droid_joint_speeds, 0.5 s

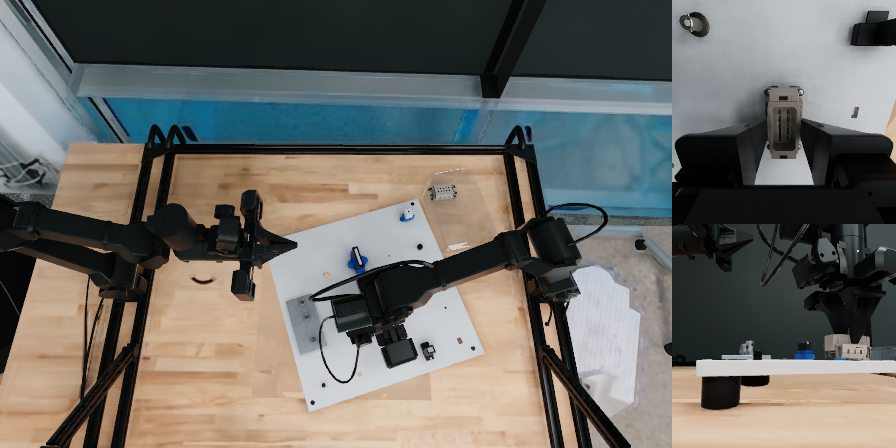R joints 14 116 89 -64 0 -4, 366 93 65, 0 -1 -100, -32 95 -1, 27. Camera 460 311 1030, 1 -42 -91, -100 -1 0

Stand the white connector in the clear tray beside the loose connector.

[-0.17, -0.28, 0.04, -0.30, 0.00, -0.16, 0.83]
